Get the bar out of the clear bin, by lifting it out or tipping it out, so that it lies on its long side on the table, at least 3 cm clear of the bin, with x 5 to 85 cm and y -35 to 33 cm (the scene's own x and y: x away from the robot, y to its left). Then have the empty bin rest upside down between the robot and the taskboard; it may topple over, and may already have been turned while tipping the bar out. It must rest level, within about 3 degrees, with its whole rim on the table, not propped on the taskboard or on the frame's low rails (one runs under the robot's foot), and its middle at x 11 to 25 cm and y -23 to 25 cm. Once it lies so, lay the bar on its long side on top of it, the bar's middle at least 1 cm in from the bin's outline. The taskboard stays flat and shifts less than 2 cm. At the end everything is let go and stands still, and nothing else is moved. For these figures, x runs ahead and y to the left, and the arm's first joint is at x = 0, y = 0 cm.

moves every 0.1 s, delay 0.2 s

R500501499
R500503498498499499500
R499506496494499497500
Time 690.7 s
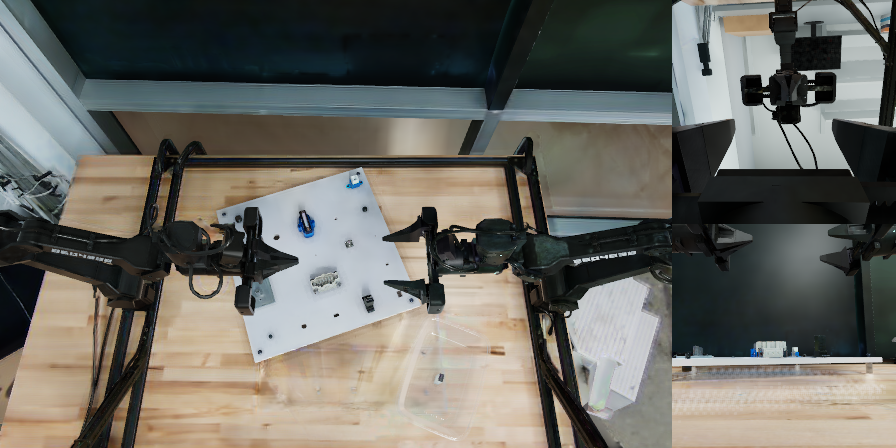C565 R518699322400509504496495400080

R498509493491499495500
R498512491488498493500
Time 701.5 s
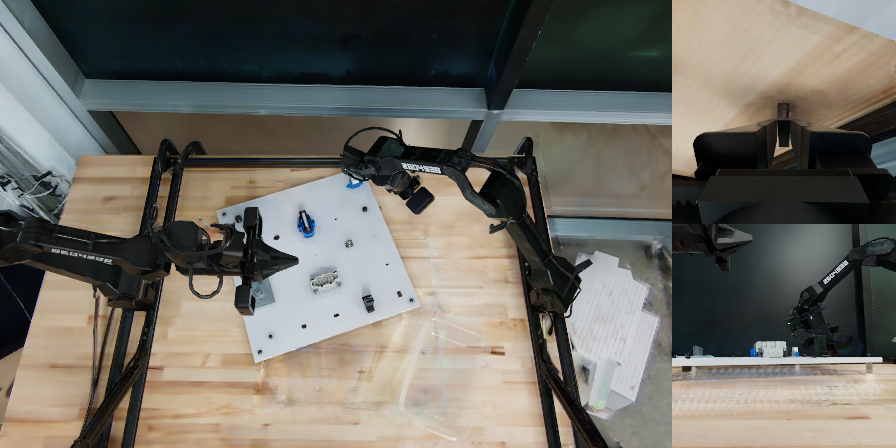C565 R542762398546583533439502579010

R499499500500500500515
R500499501
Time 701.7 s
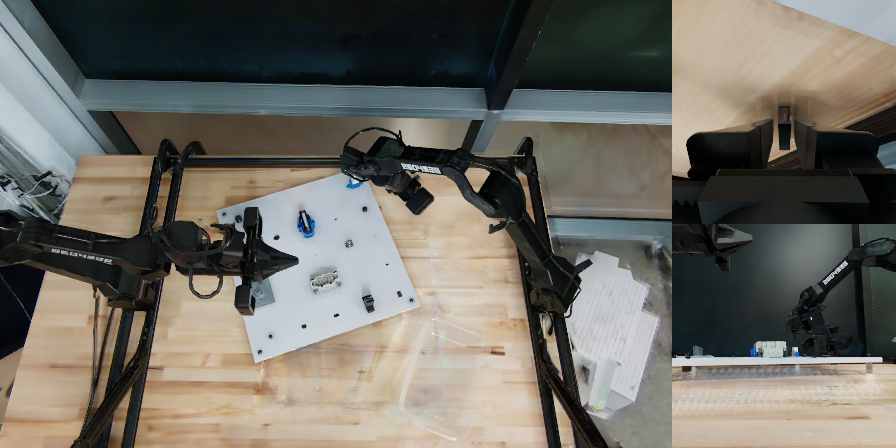C565 R542763398546583532439503579029

hold
hold
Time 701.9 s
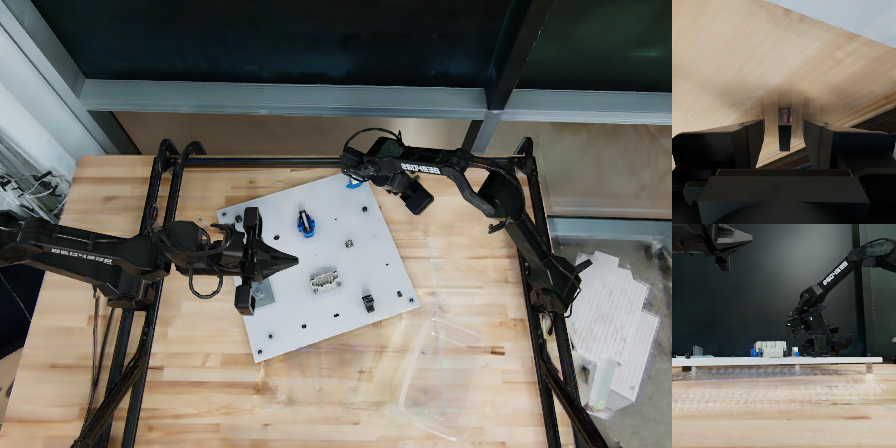C565 R541763398546583532439503579031

hold
R498482499
R496465497
R497457496
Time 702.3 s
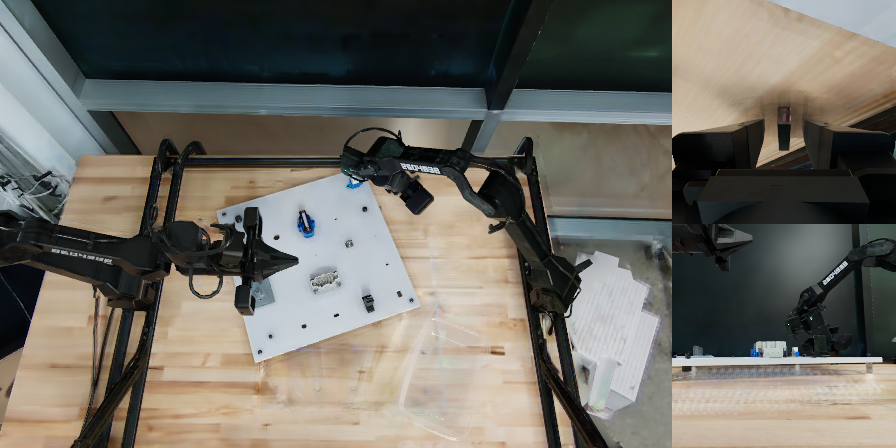C565 R541761398546583533439503579031

R499457497
R500458499501500502505
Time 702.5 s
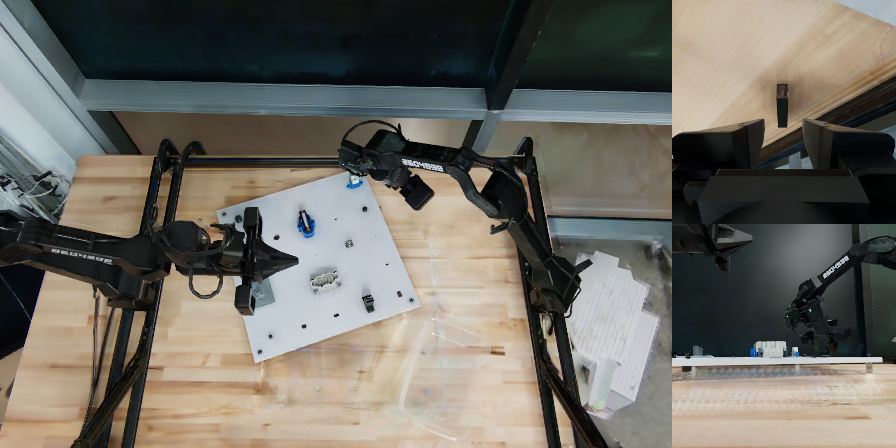C565 R540752397546583533439502579031

R500457499502500504505
R500475499
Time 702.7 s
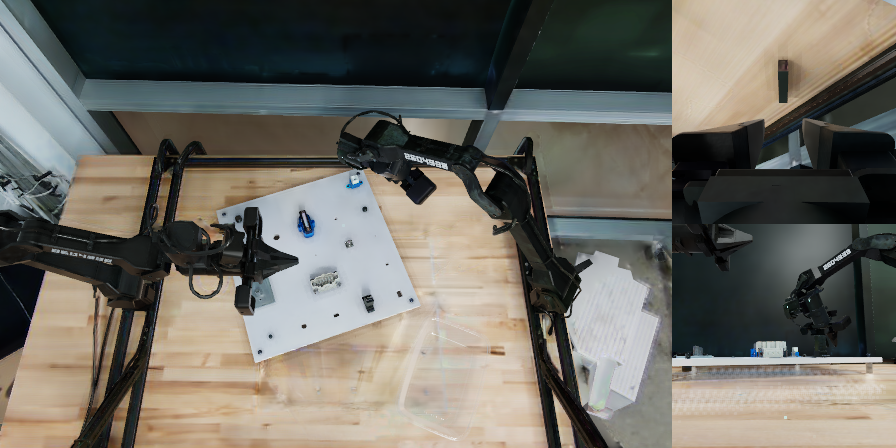C565 R540743397546583533439502579032

R500492500
hold
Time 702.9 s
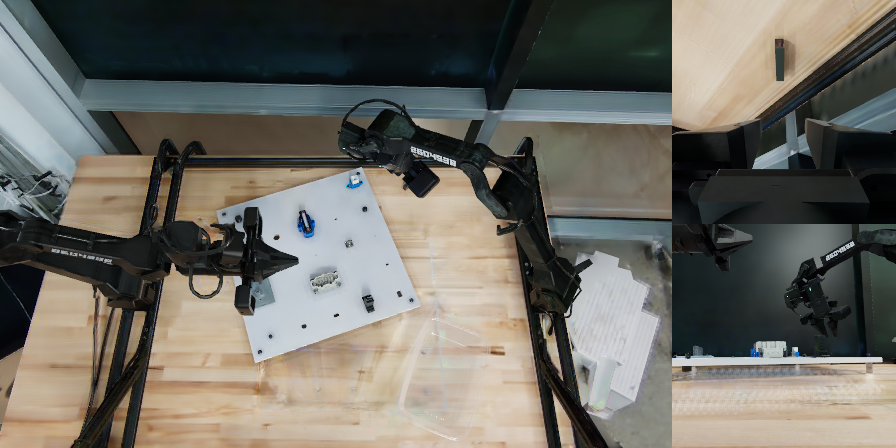C565 R540736397543583534439499579035

hold
hold
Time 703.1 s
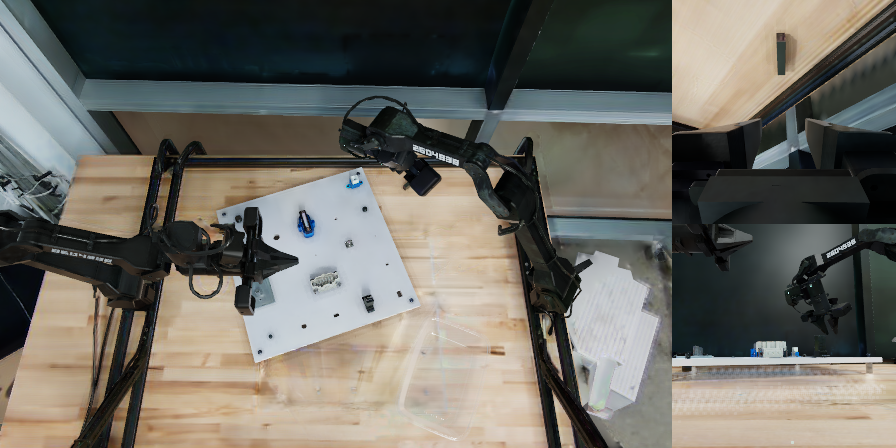C565 R540737397543583534439499579035

hold
R499501498
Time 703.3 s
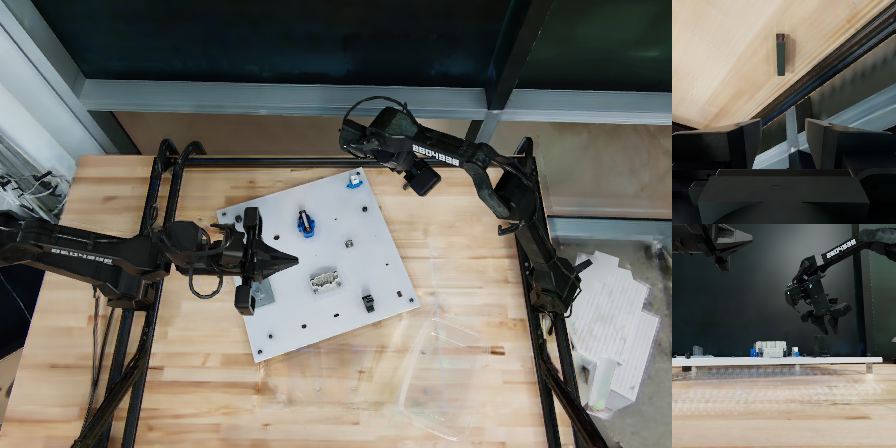C565 R540737397543583534439499579035

R496504491497499502500
R492508482493498505500
R489511471489497507500
R487514462486496509500
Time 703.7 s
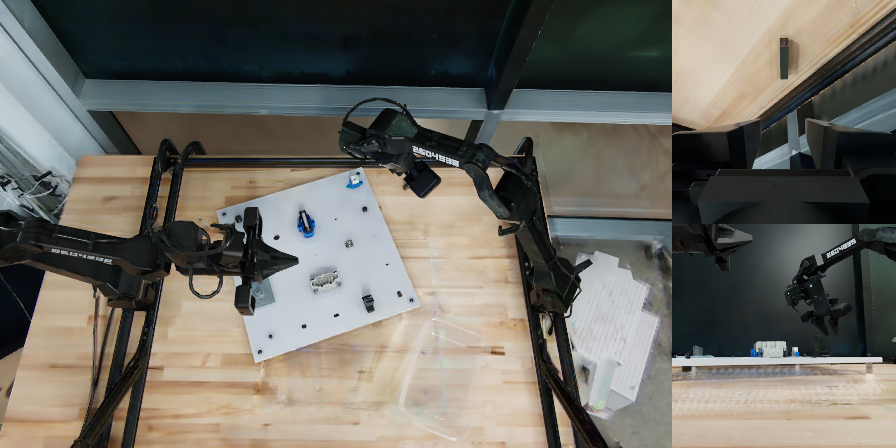C565 R539738393540586531438501579035

R485516453484495511500
R484516446482494513500
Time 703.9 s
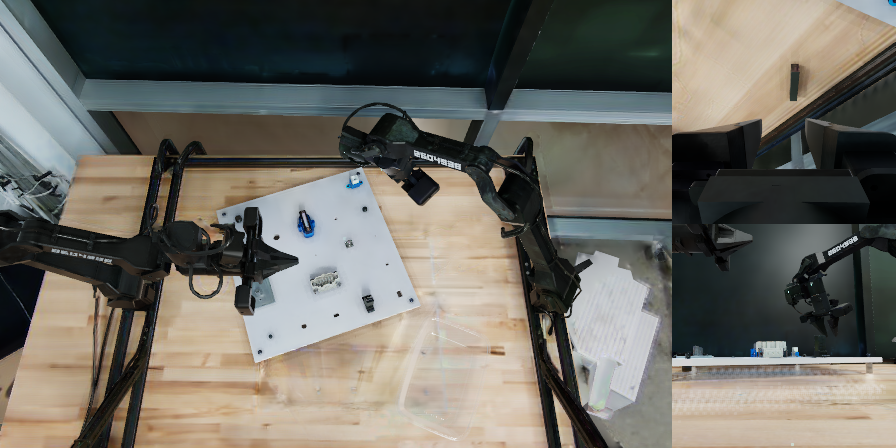C565 R536741386535591524436504577035

R485515439479493514500
R487513434477493514500
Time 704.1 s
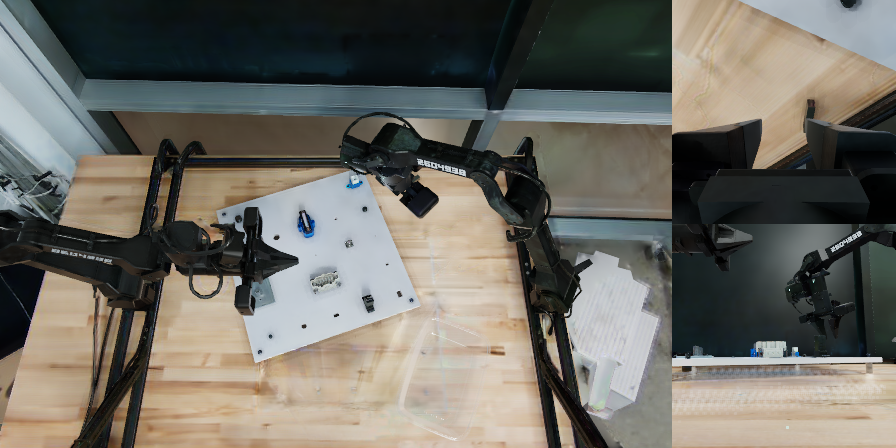C565 R533744376526596513433507574035

R490510430476492514500
R494507428476492514500
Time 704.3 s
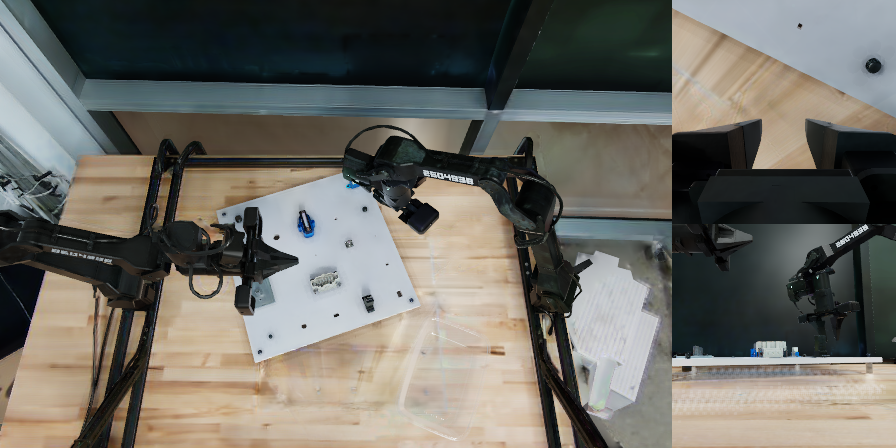C565 R531746363516599499429512569035

R498503427475492514500
R503500429475492513500
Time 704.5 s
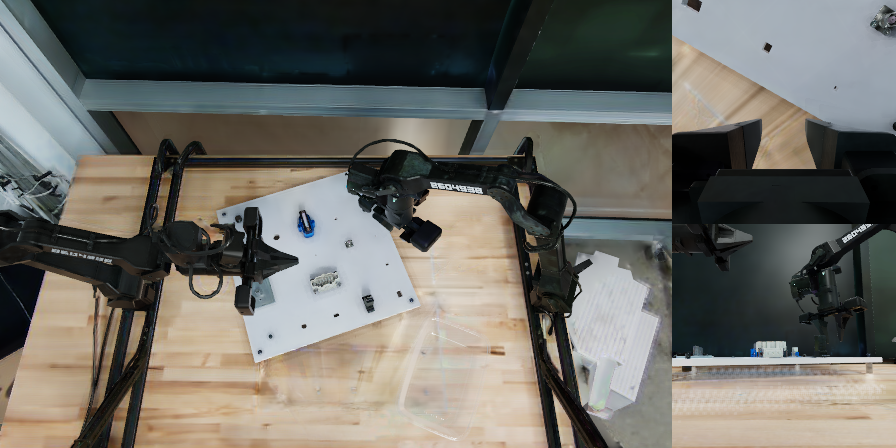C565 R530747349507598484424515563035

R507498433476491512500
R510495438477492512500
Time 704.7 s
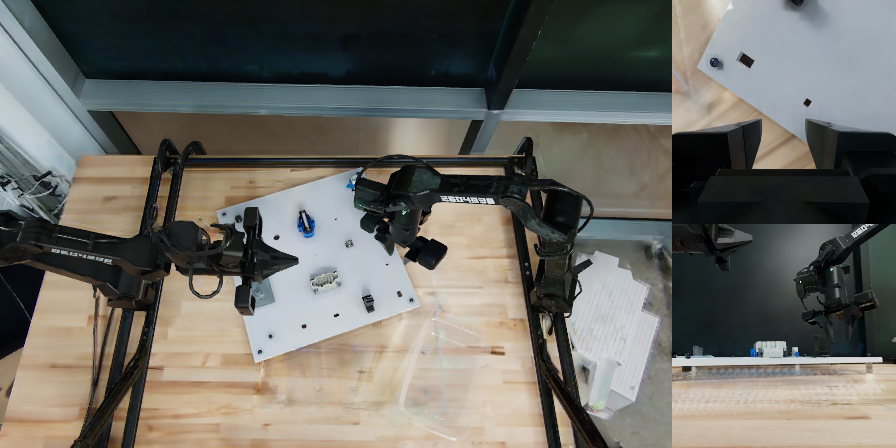C565 R530747334499594467420519556035

R513493444479492511500
R515492452481493509500
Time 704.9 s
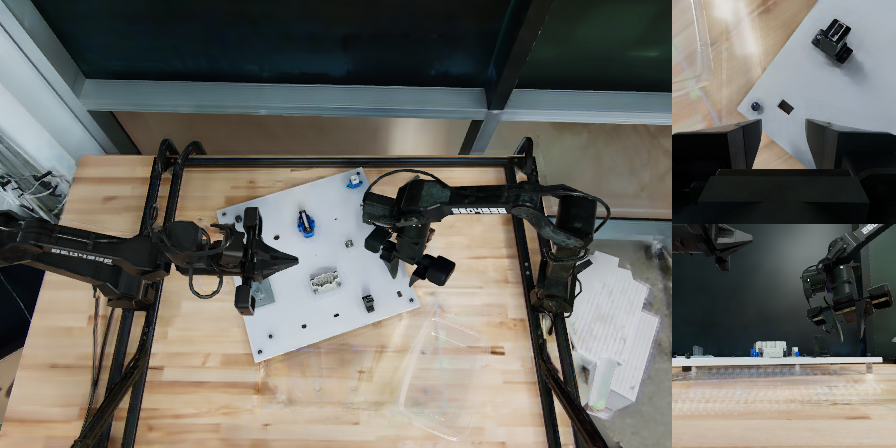C565 R532746322494588452415520548035

R514492460484494508500
R513493468486495506500
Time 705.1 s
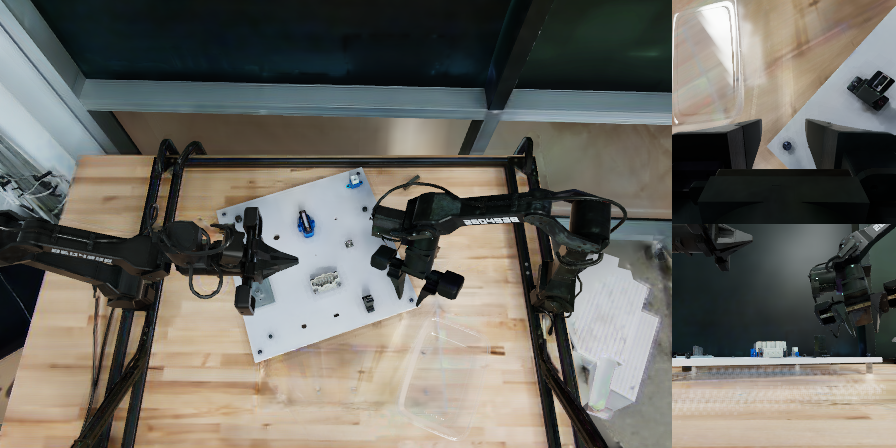C565 R535744312491580440411521541035

R510494477490496504500
R506496487494498503500
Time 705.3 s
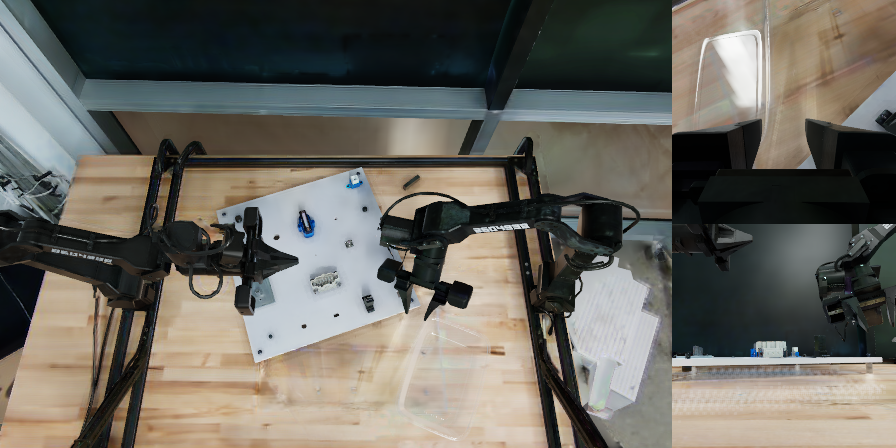C565 R538742305489573432409521537035

R503499495
hold
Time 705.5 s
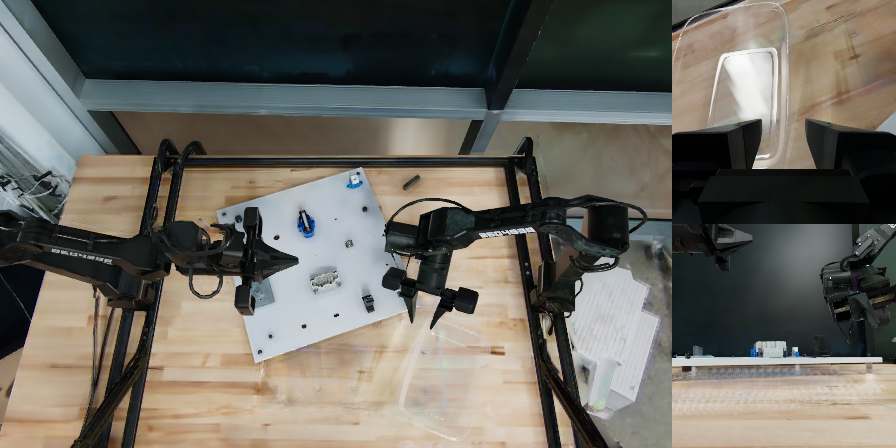C565 R539741302489569429408520534035

hold
hold
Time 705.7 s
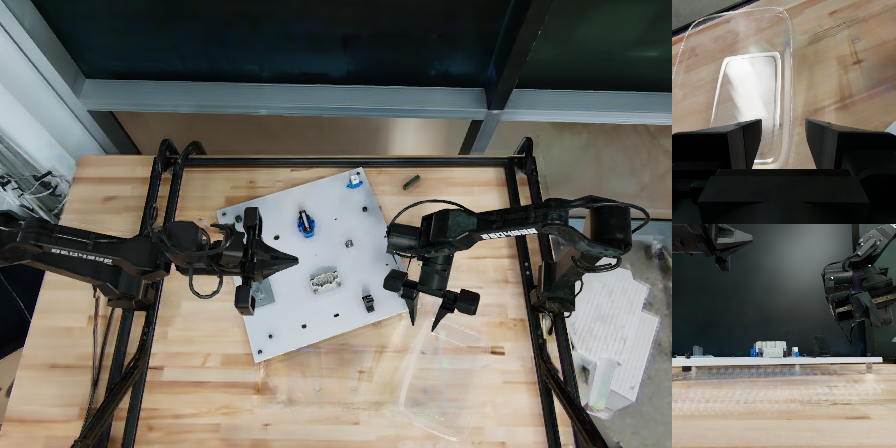C565 R539741302489569428408520534035

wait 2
R498510496
R497521492
R497524490
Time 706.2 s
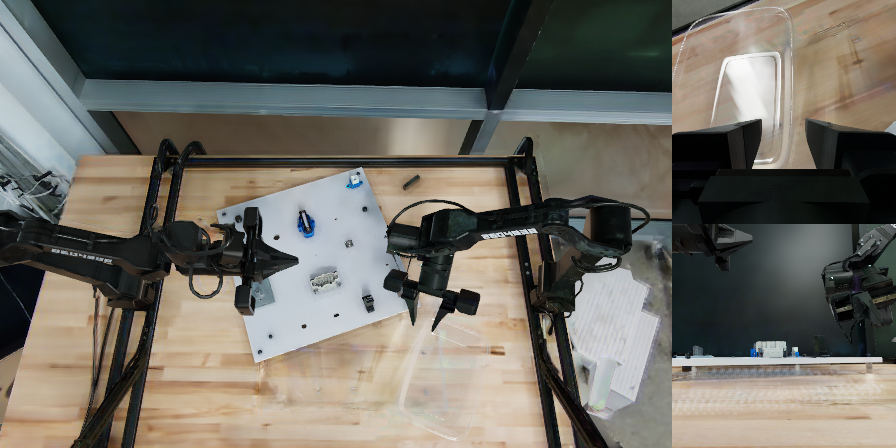C565 R539742301489569428408520534035

R497521490
R498516492
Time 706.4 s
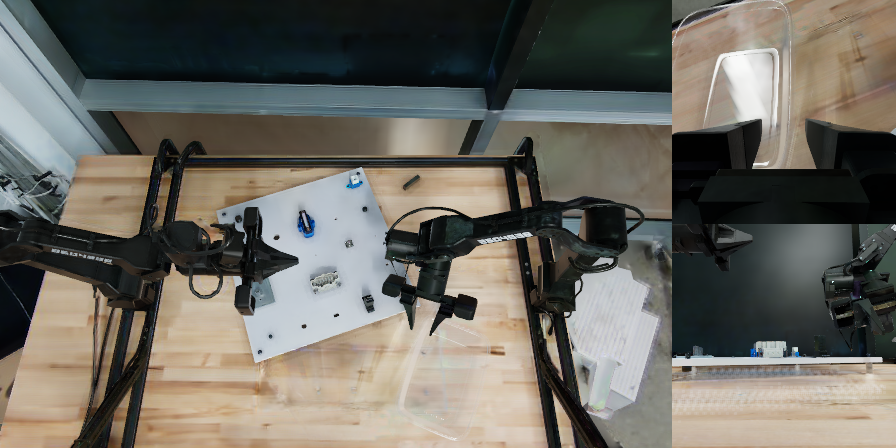C565 R539748299489569428408520534035

R498513493
R499507497500500499464
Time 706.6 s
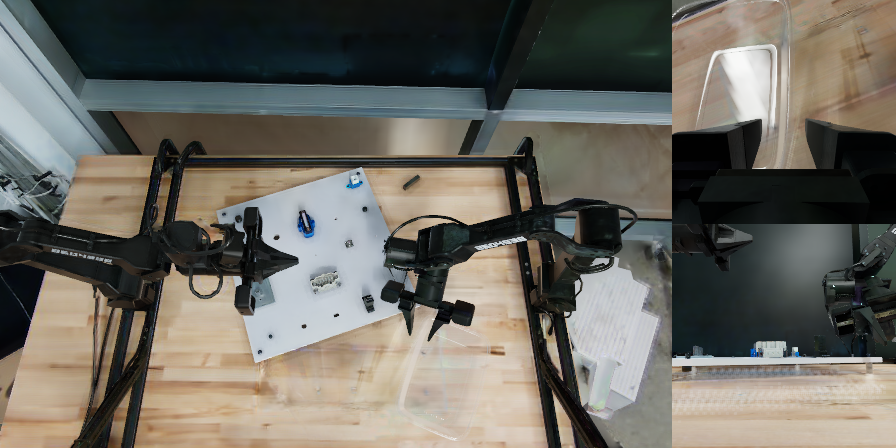C565 R538751297489569428408520533035

R500503499500500499464
R500500500500500500477
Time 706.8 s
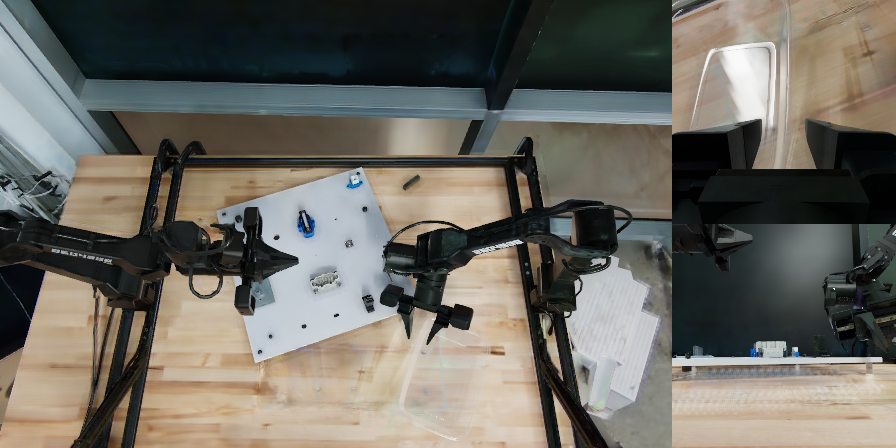C565 R538753296489569428408520534023

R500500500500500500491
R500501500500500500491
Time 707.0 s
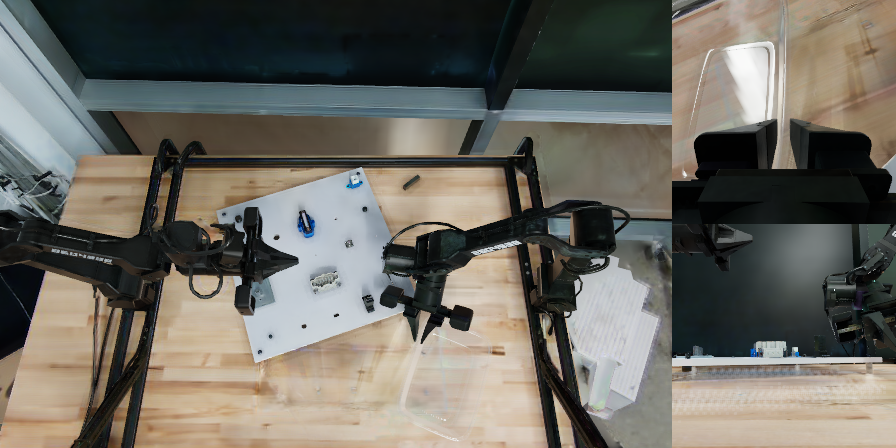C565 R538753296489569428408521534009

R500501500500500500492
R504479507509500500492
R508457515517499500492
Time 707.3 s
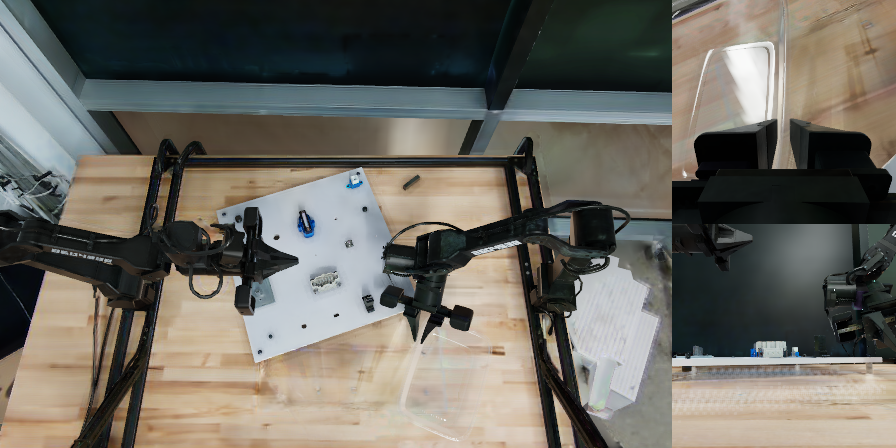C565 R538753296489569428408521534009

R509448519521499500493
R510451519521500499494
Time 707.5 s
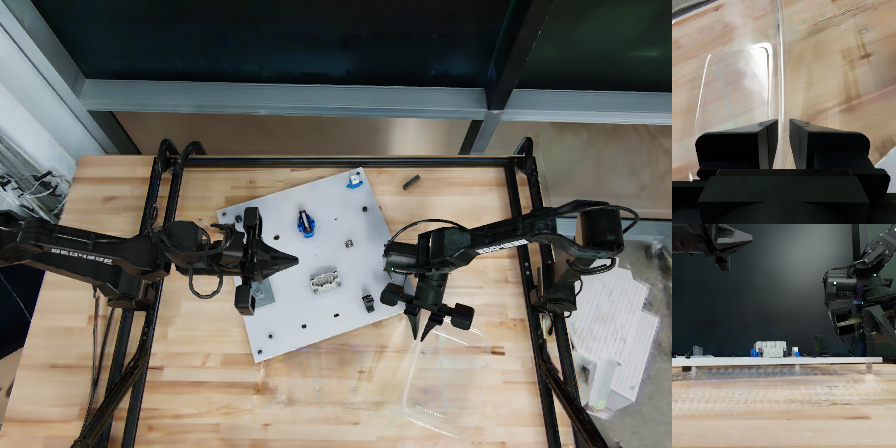C565 R539745299490576436408517535007

R509460518521499499494
R509469519521499499494
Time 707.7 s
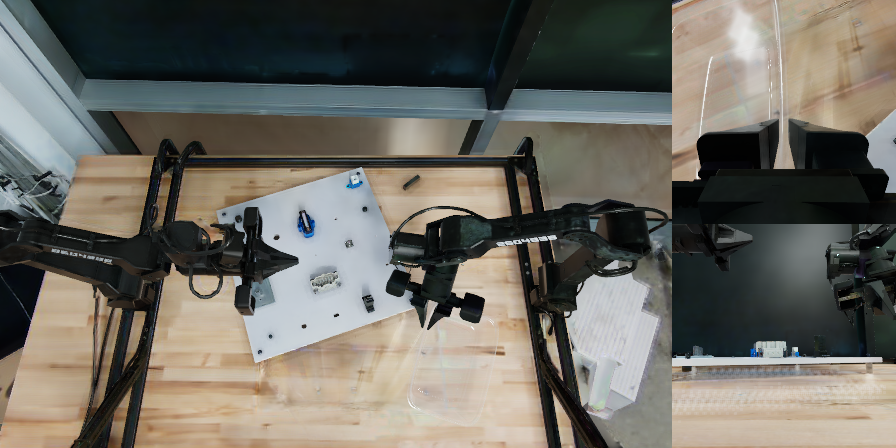C565 R541735303490585448408512536007

R505484511513500500494
R501495504504501500494
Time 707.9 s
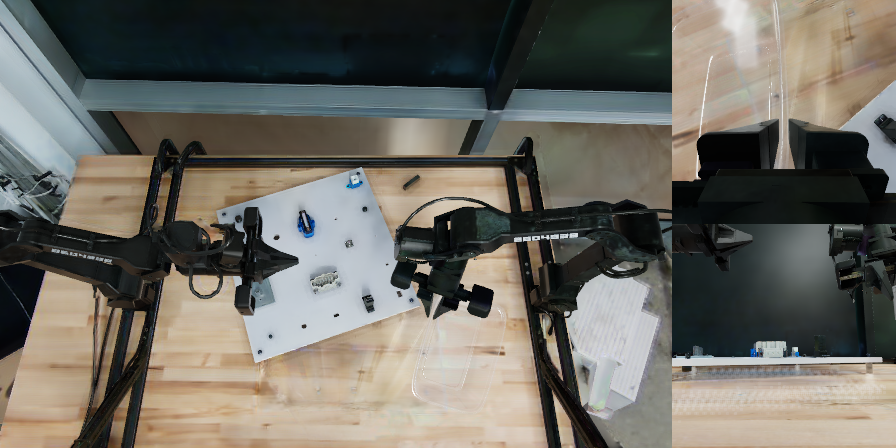C565 R543729306492592461407507537007

hold
hold
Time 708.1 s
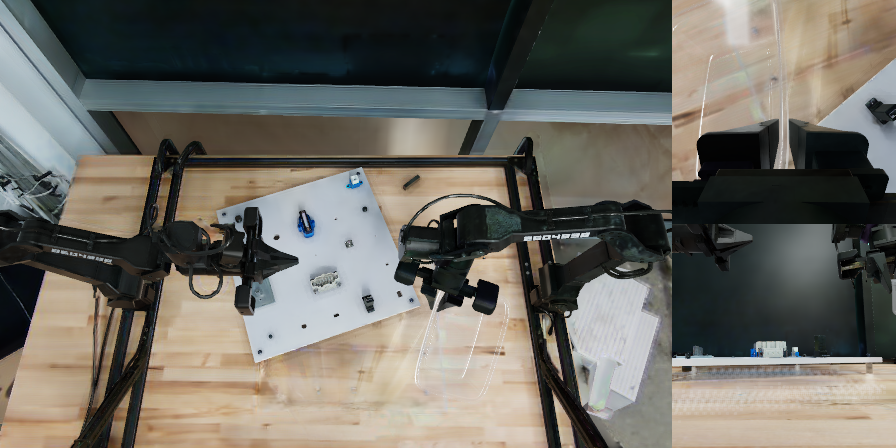C565 R543727307491593465407505537007

hold
hold
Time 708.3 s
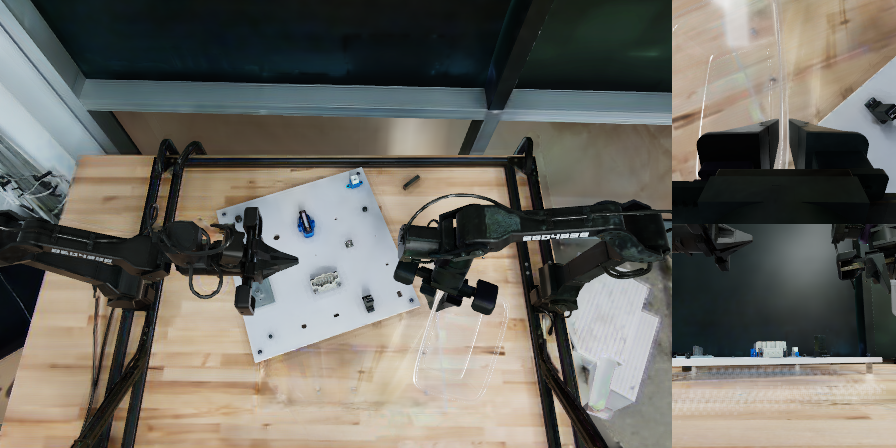C565 R543727307491593465408506538007

R503492507508499500494
R506484515517499499494
R506482519522499499494
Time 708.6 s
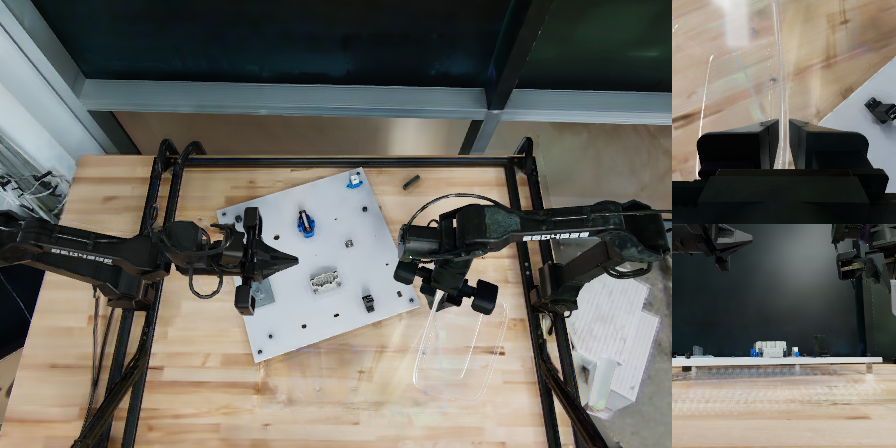C565 R543726308491594466407504537007

R506485520522500499494
R505487519521500500494
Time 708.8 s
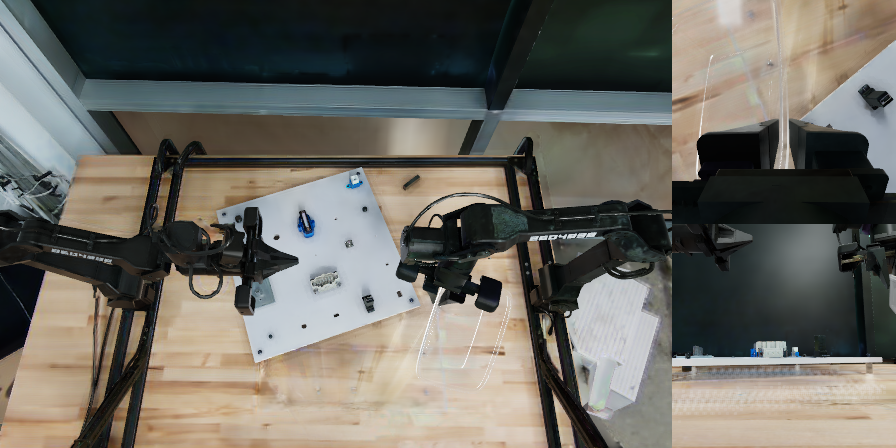C565 R545723312493598482407500537007

R505489520521499500494
R504492520521499499494
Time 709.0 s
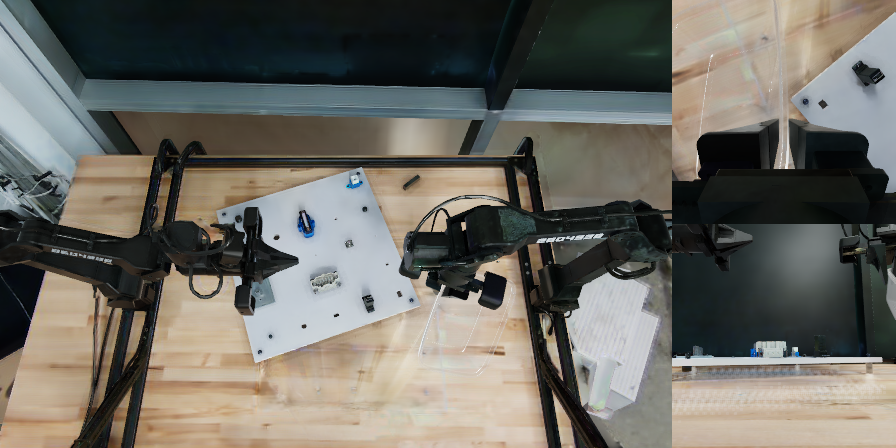C565 R546720315493600496407495536007

R503493519521499499494
R503493519521499499494
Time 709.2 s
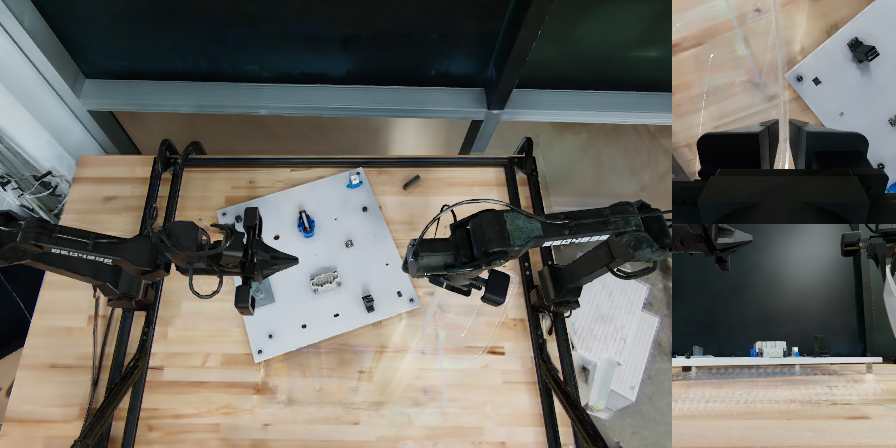C565 R546718319493599511406490533007

R503492520521499500494
R501492520521499500494
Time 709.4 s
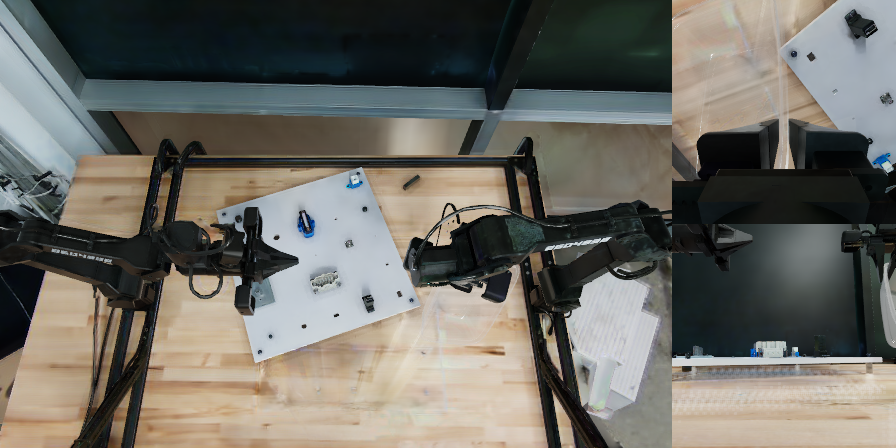C565 R547717322494597525406486531007

R502492519521500499494
R501493519521500499494
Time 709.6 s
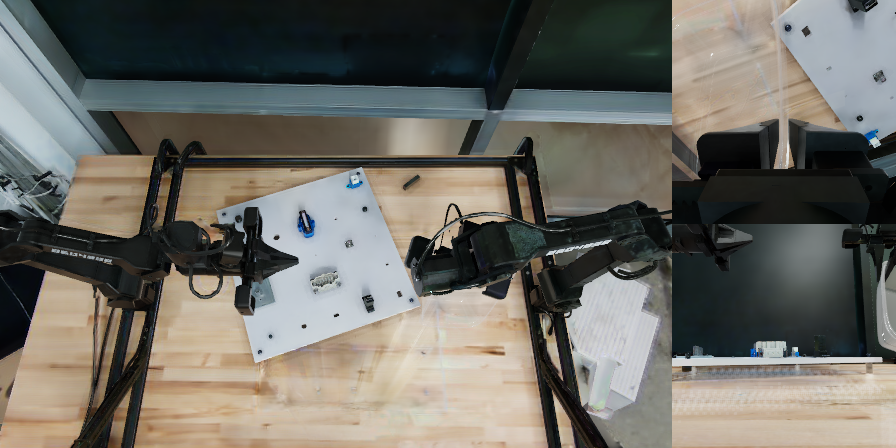C565 R547716326493592539406481528007

R501495519521499499494
R500499518521499499494
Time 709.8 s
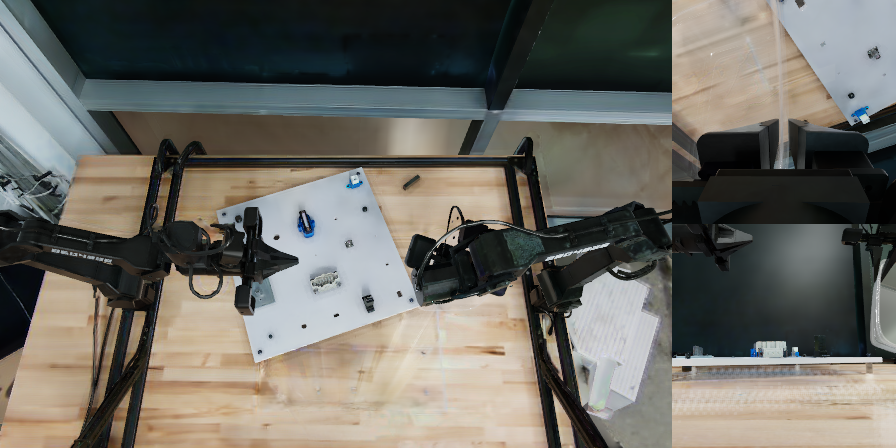C565 R548714330494586551406478525007

R499501518521499500494
R499505518521499500494
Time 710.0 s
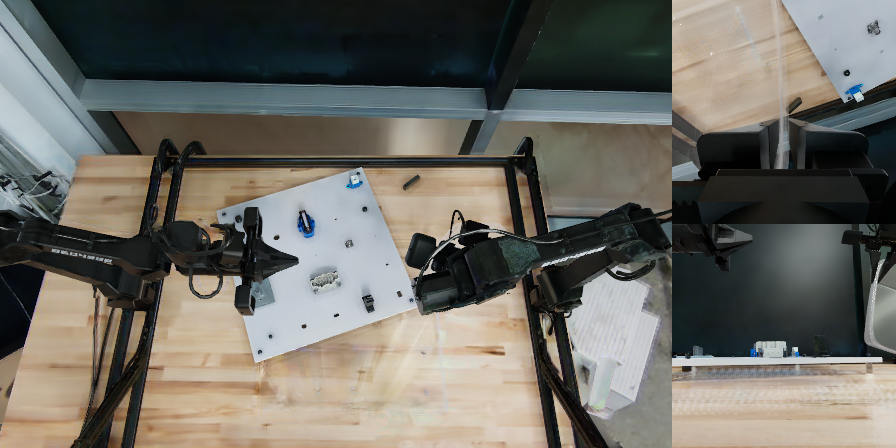C565 R548714334494577563405476520007

R498507518521499499494
R498512517521499499494
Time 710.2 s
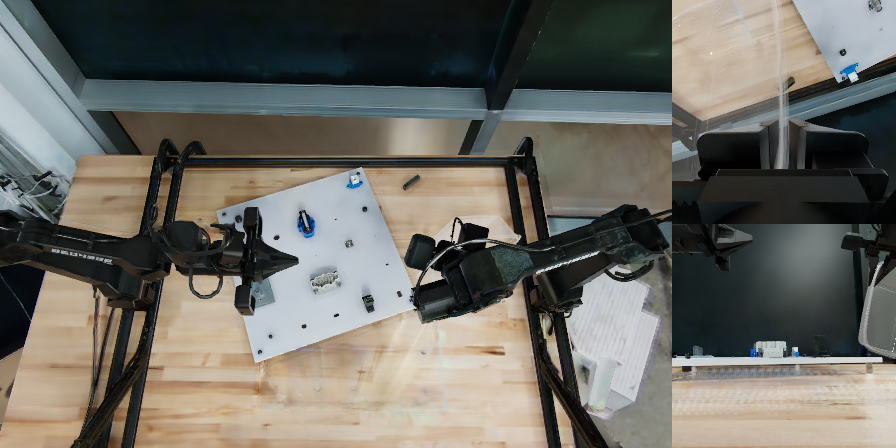C565 R547715337493567574405473516007

R497515518521499499494
R496517517520499500494
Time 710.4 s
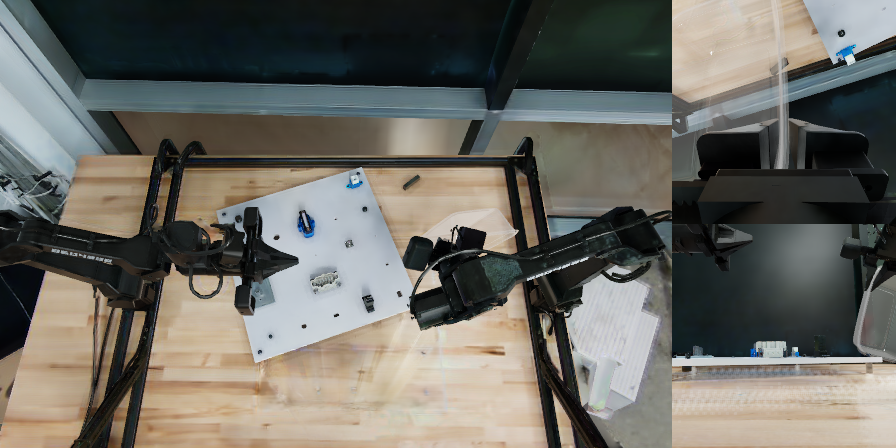C565 R547717341493556583405472511007

R496516514517499500494
R498514511513500499494
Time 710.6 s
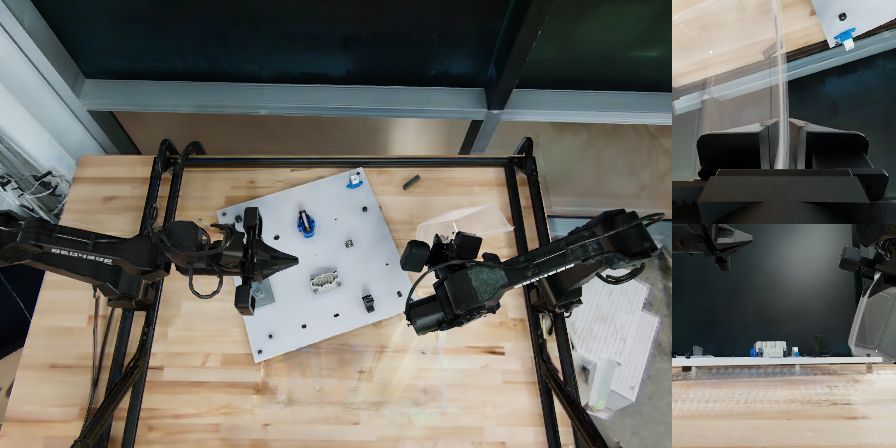C565 R546721344492544590404471506007

R498511508510500499494
R498509506508500500494
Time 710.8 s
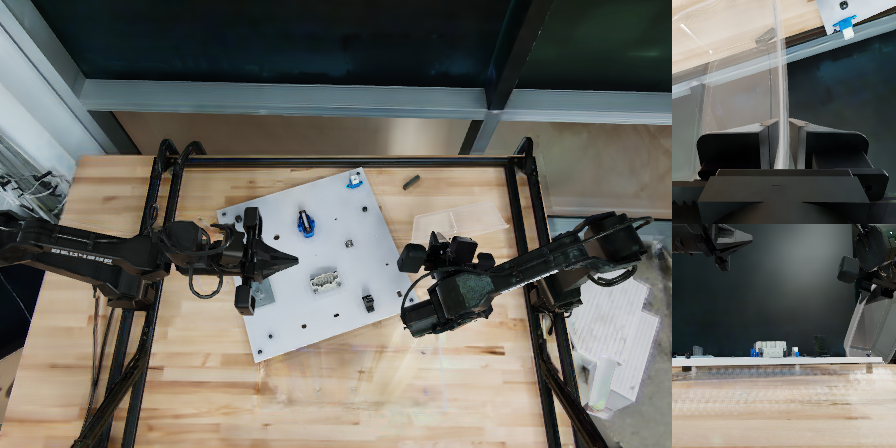C565 R546724347492535593404471503007

R498508505506499500494
R499507504504499500494
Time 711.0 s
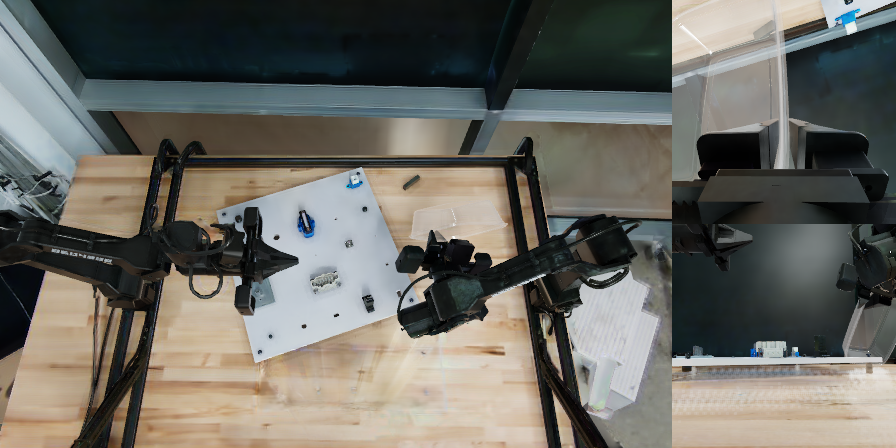C565 R545726348492529595404471501007

R500506504504500500494
R499505503504500500494
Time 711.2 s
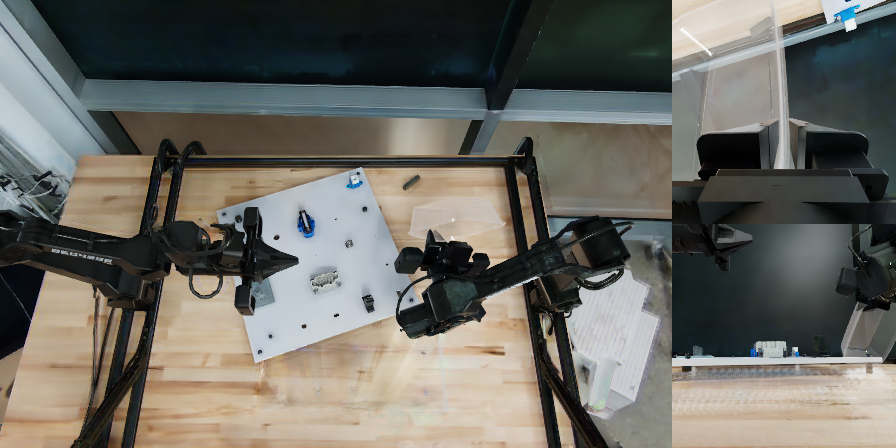C565 R545727349491526596404471499007

R499504503504500500494
R499505503503500500494
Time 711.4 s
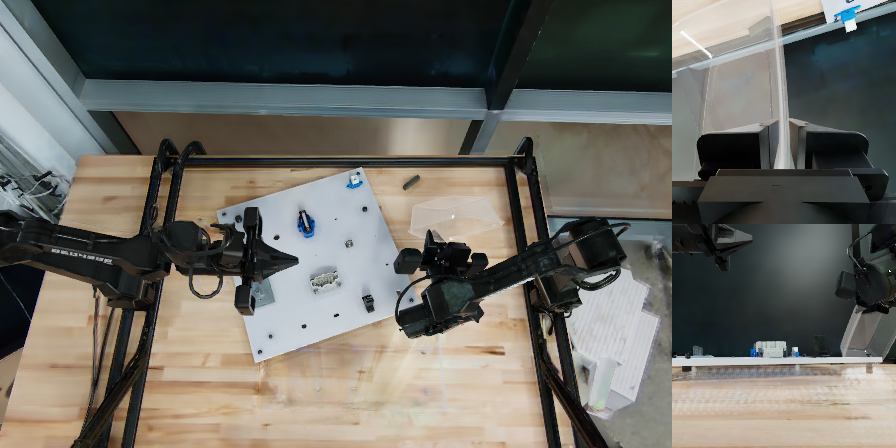C565 R545728349491523597405470498007

R500504502
hold
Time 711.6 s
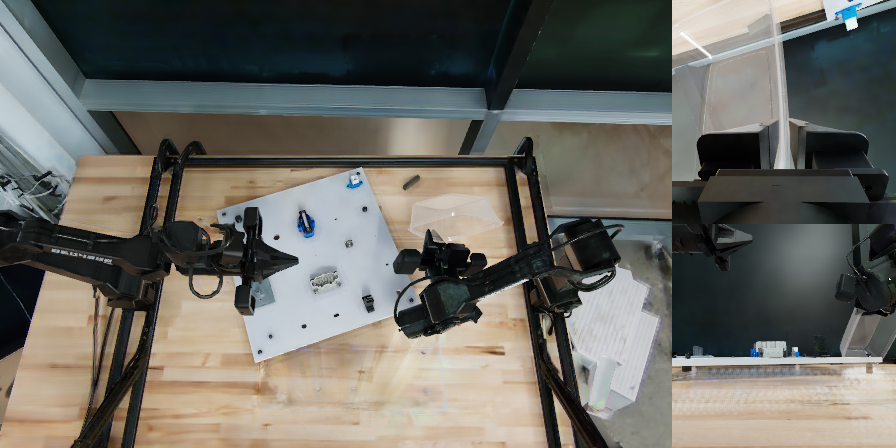C565 R545729350491521597404471498007

hold
hold
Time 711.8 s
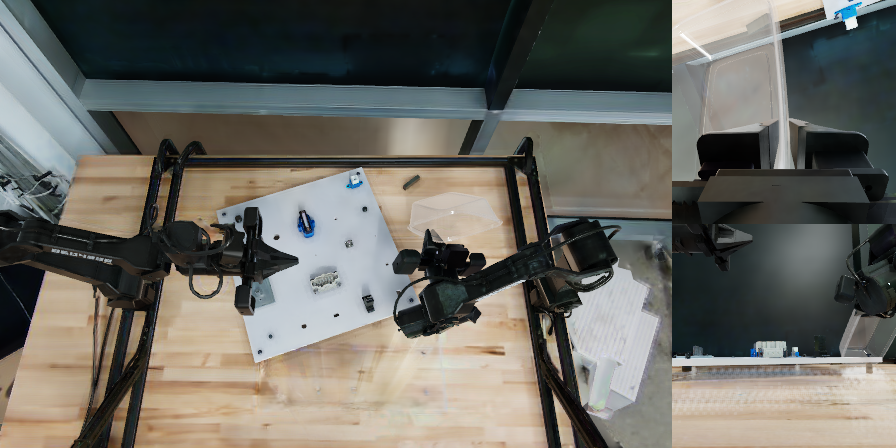C565 R545730350491521597404471497007

hold
R500501500501500500530
R500500500501500500530
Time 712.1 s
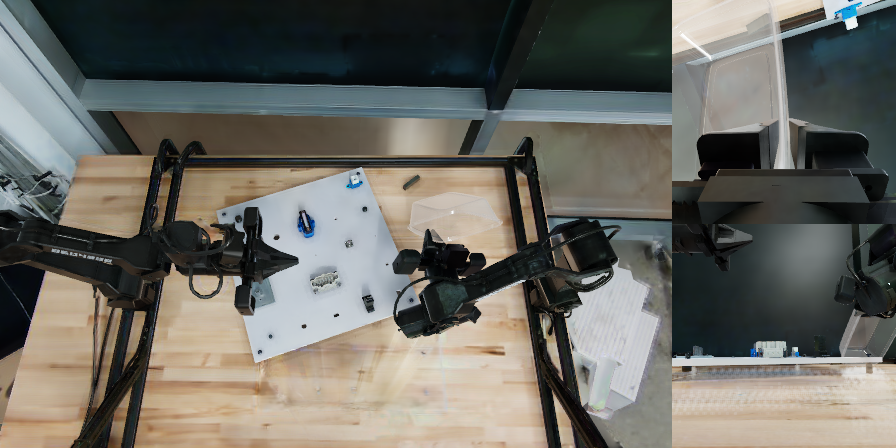C565 R545730350491521597404471497007

R500500500500500500523
R499499500500500500505
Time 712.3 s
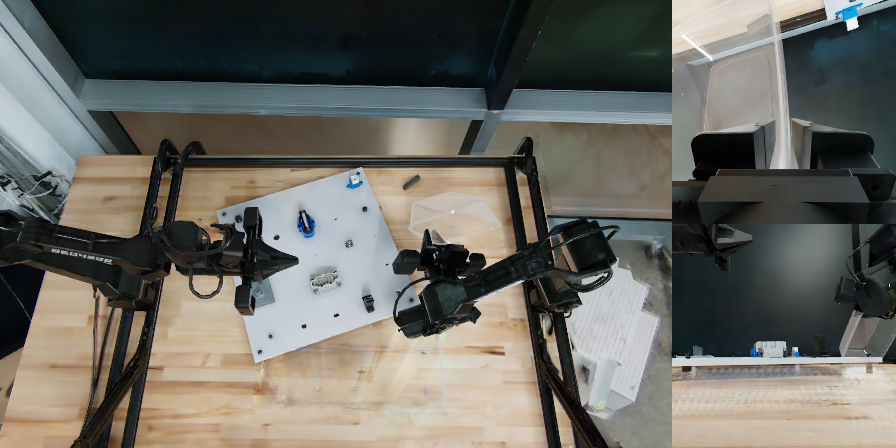C565 R545730350491520598404471498030

hold
hold
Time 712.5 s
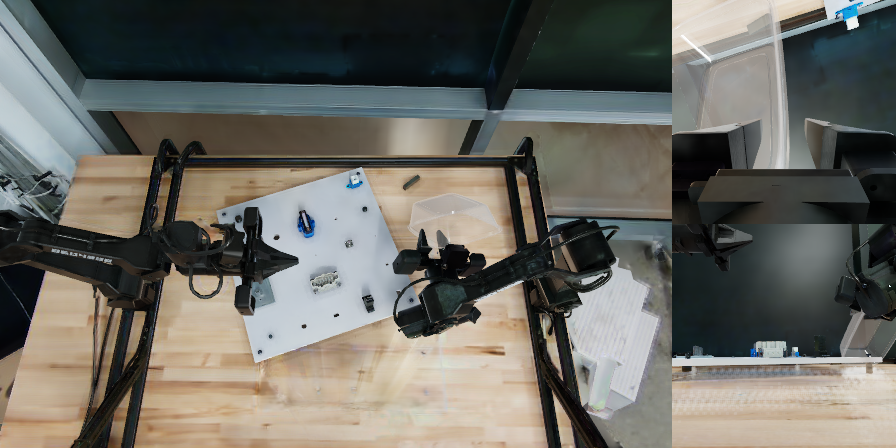C565 R545730350491520598404471497035

hold
R503504490500496497500
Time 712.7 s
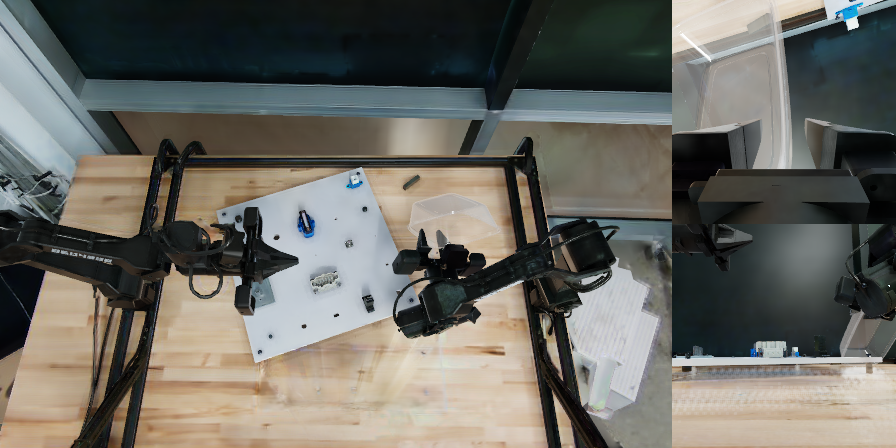C565 R545730350491520598404471497035

R505508480501491494500
R507512474501488492500
